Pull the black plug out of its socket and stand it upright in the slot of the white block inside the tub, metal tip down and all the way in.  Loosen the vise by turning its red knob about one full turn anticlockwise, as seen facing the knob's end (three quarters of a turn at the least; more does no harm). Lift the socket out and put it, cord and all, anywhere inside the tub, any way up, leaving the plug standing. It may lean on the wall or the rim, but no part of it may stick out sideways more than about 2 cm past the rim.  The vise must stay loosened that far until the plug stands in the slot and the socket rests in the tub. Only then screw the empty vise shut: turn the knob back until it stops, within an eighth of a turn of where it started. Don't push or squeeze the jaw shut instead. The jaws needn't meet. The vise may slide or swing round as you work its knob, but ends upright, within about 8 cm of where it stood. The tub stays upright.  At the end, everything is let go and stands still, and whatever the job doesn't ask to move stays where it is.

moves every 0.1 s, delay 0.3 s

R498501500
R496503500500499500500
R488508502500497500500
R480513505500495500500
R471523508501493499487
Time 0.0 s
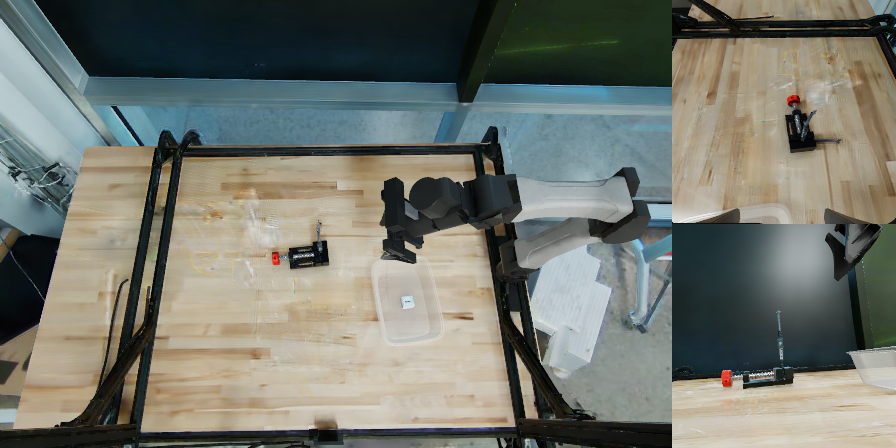C566 R524713333422563501501499600073

R466529512501492499487
R469527511501492499500
R470528510501492499496
R470530511500492499490
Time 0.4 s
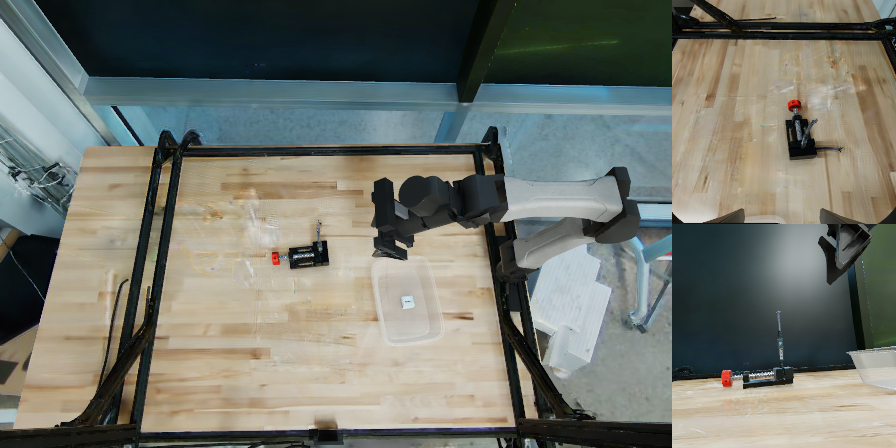C566 R517718335422563499497498600055

R468531512500492498500
R467533513500492498495
R466531512500493499491
R468525510500493501500
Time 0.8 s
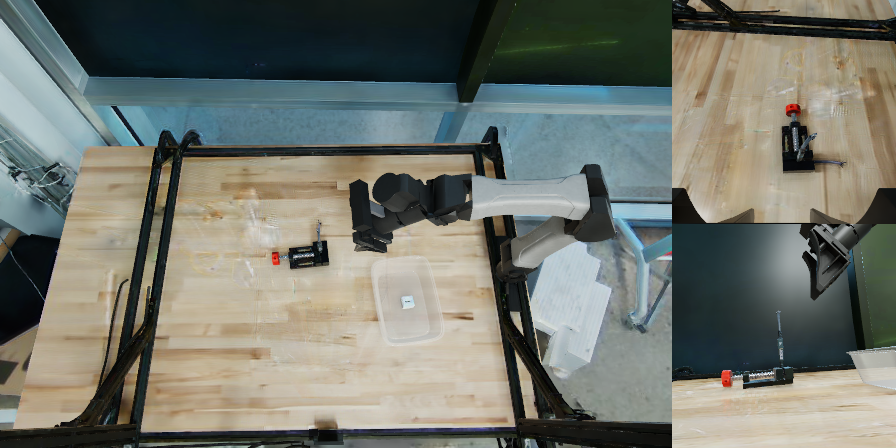C566 R508727339424565495491498600052

R469524508500495502496
R472523506500496502494
R475522504
R482516503
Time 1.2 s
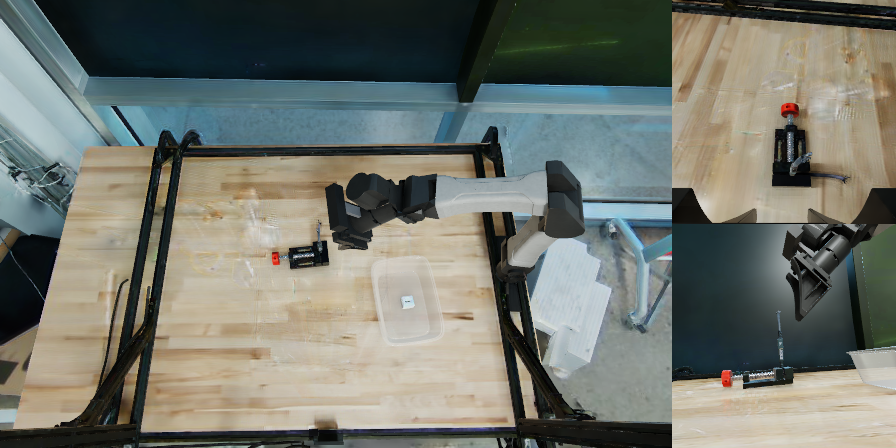C566 R500737343427567491486498599040

R485514502500499500500
R487512502
R487513501
R490515500
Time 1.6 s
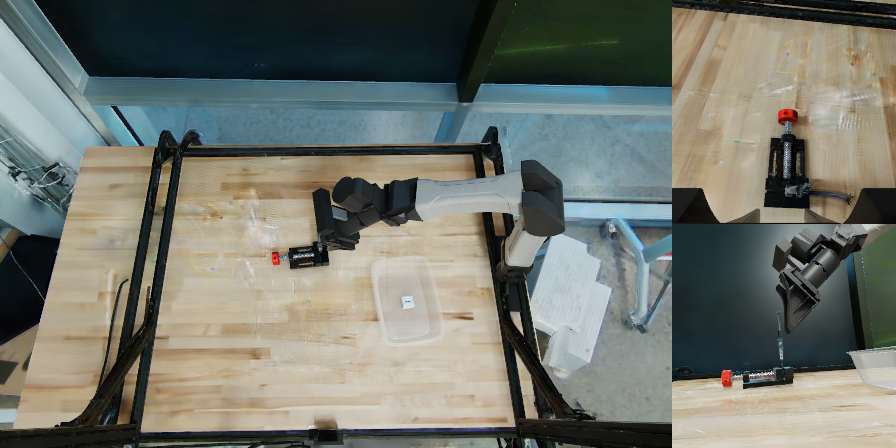C566 R495742344427567490485498599038

R492515500
R494512500
R493511500
R493511499
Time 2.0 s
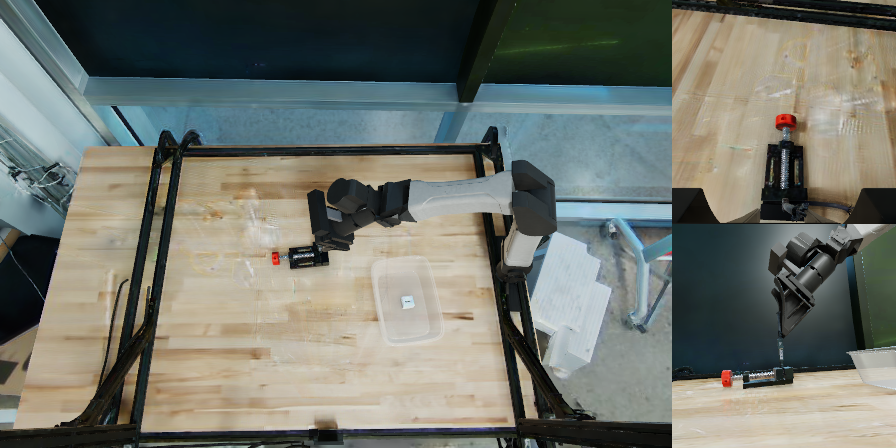C566 R492745344426567490485498599038

R493513499500499498500
R495512500
R496510499
R498509499
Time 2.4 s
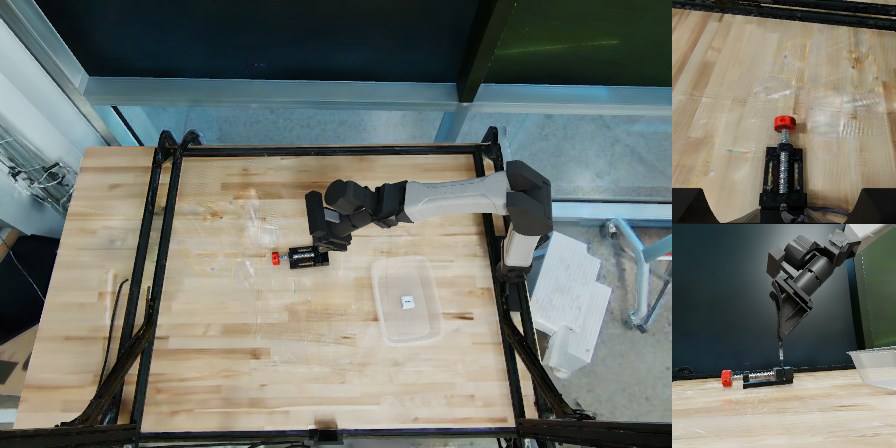C566 R490746344426566490485498599038

R499508499
R499509499
R499509499
R499508499
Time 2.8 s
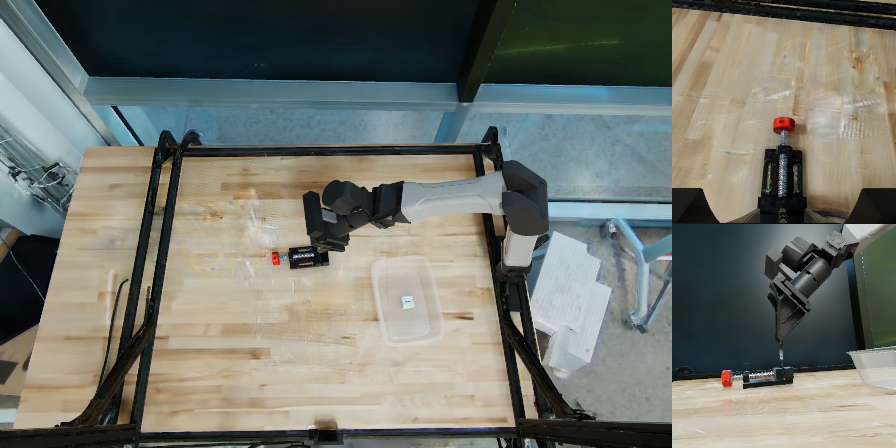C566 R489747344426566490485498599038

R500505499
hold
hold
hold
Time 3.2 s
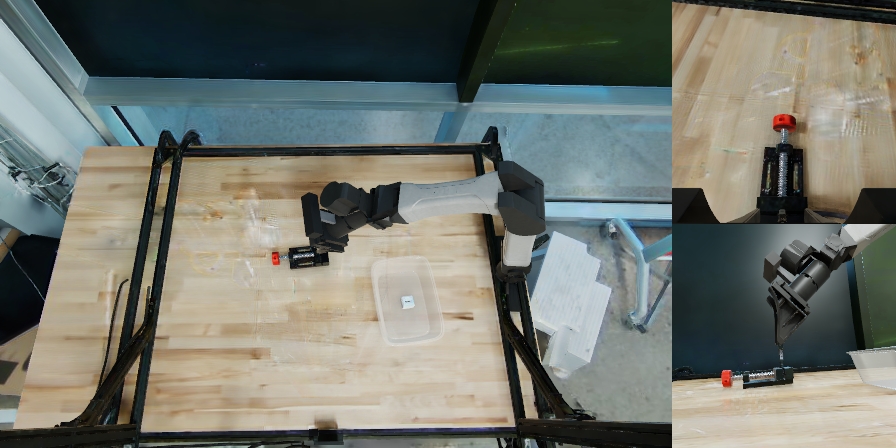C566 R489749344427568490485498599038

R500499499499500500461
R500500499499500500461
R500500499499500500476
R501500499499500500495
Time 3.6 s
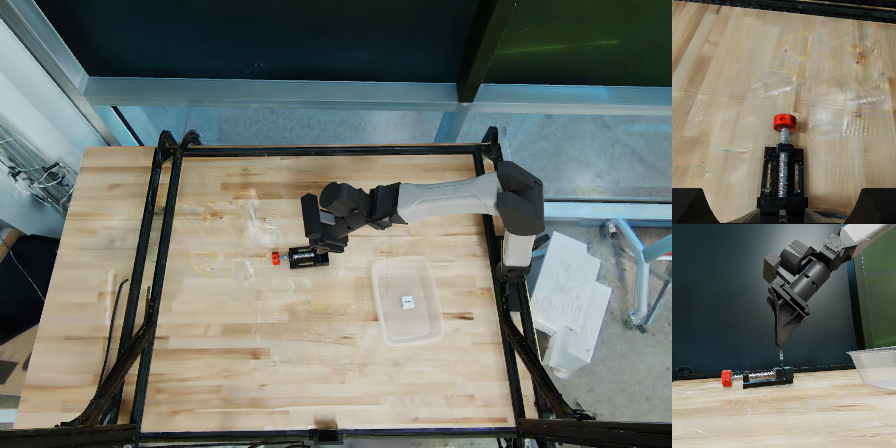C566 R489749344427568490484498599024

R501500500500500500495
R501500500500500500495
hold
hold
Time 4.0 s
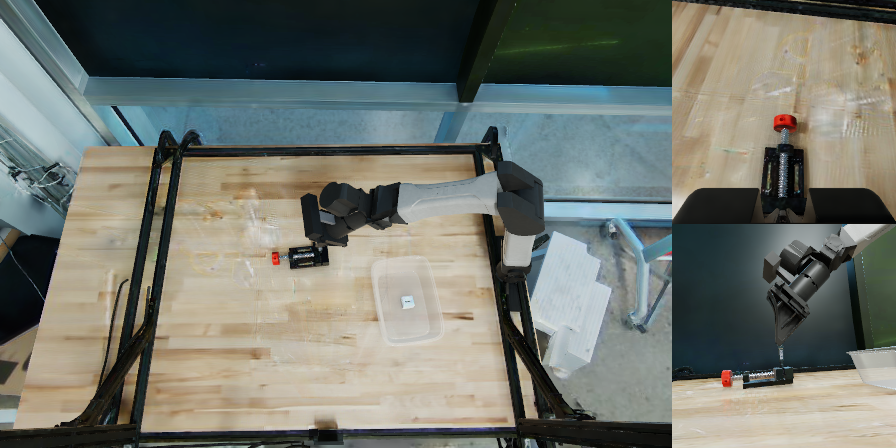C566 R489749344427568490484498599005

R500499499
R499498499
R497496500
R494493500
R492489500
R490486500
R491481500
R493477500
R495477500
R495475501500500504495
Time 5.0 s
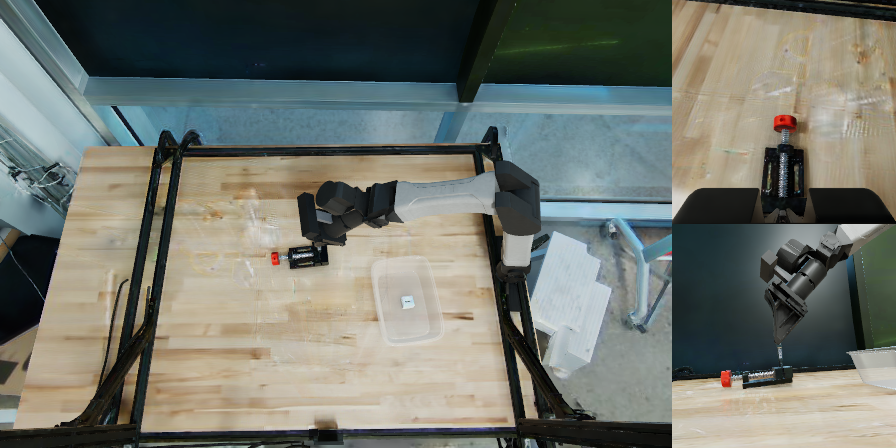C566 R488747344429570489484499599005

R497479501500500504495
R502486500
R504490500
R504490500
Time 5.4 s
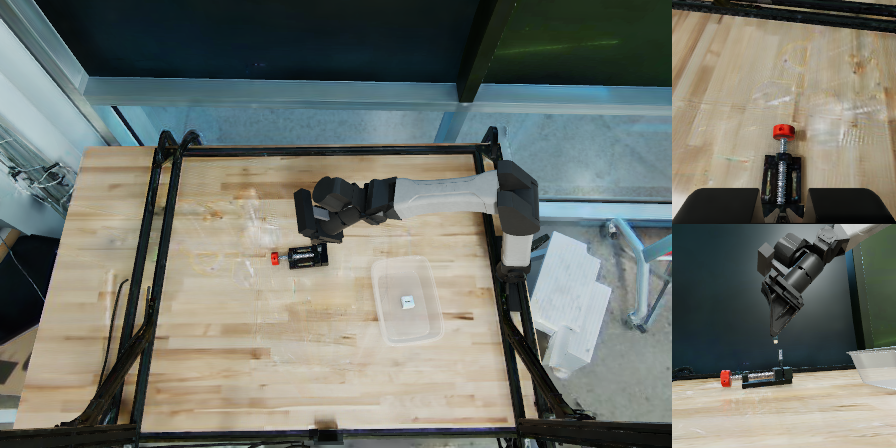C566 R486743344427568489484498599005

R504490500
R504490501
R503490501
R502492501
R501495500
hold
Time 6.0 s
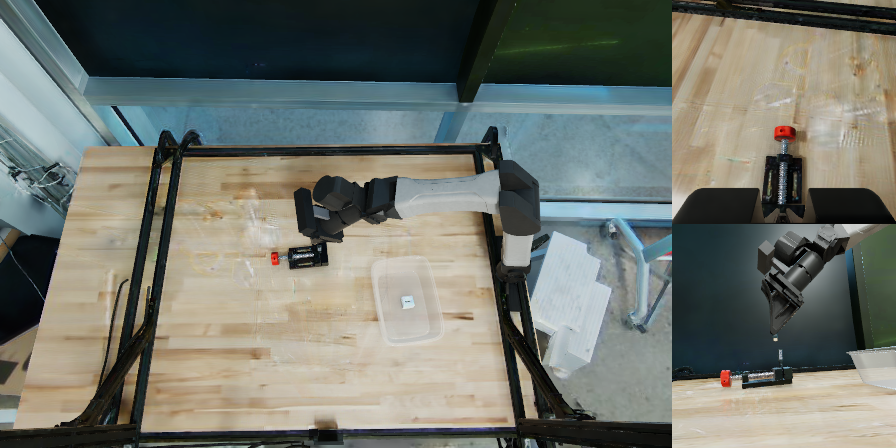C566 R487742344428568489484499599005

hold
hold
hold
hold
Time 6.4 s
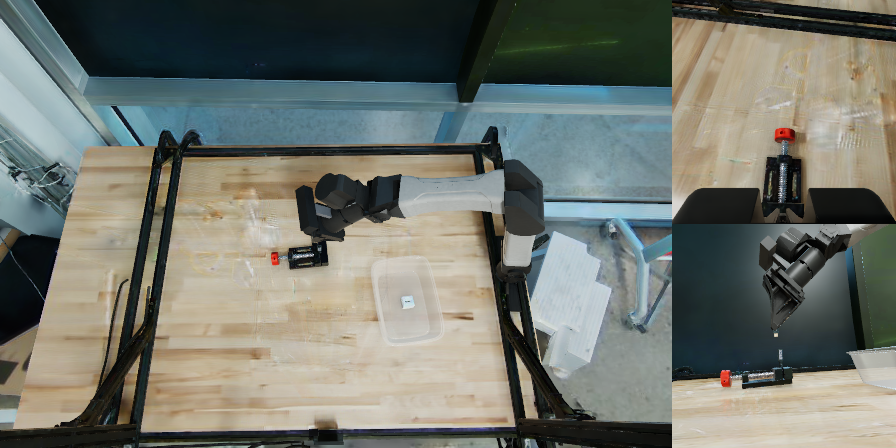C566 R487740344427567489484498599005

R500500500
R501498499
R509498495500501501495
R517498491501502501495
R529500485
R535503481501502500495
R532505483
R532508485501503500495
R533510485501503500495
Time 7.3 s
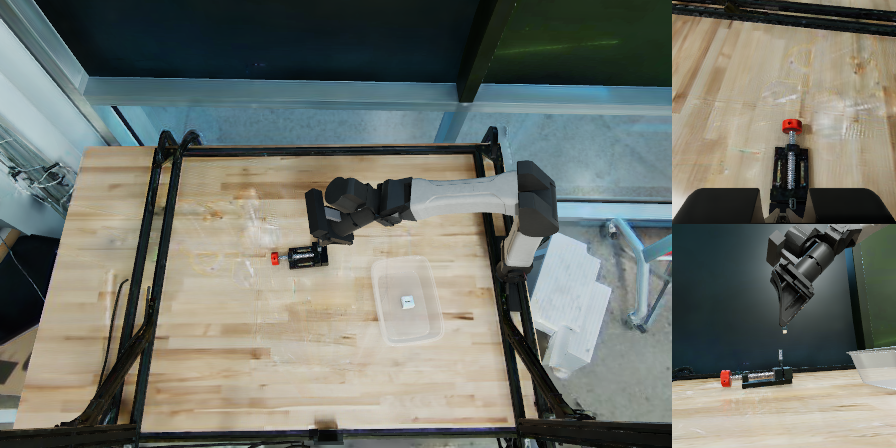C566 R495739339427567489484499599005

R537511484501503499495
R526509489501503499495
R525508489501503500495
R529510489501504499495
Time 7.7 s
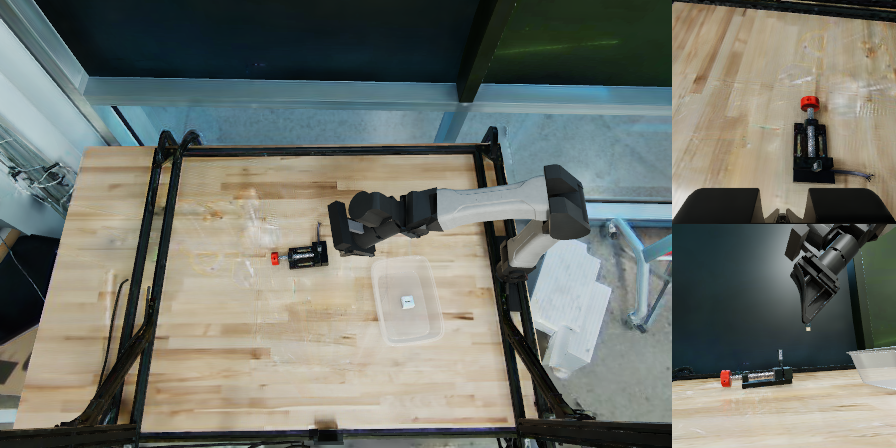C566 R507740333428568489484499599005

R539515485501503497495
R529512489501503498495
R529512489501503498495
R533515488502504497495
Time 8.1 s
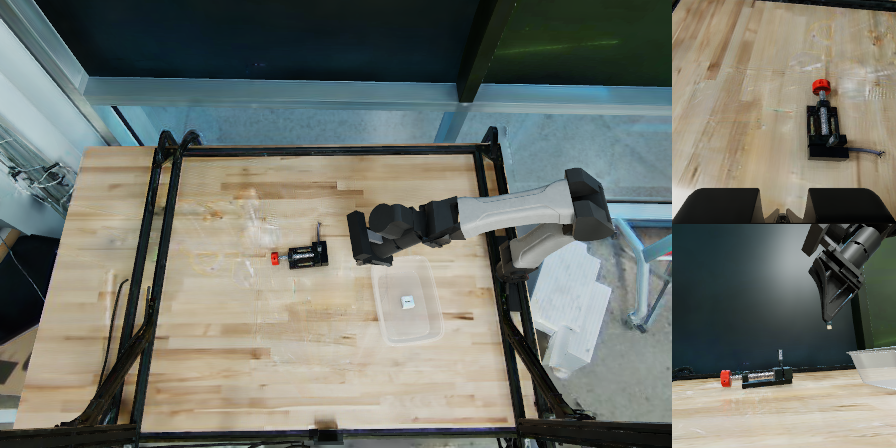C566 R516740328427568489485500599005

R539518485502504497495
R540521482501503498495
R538524485501504498495
R532526489501504498495
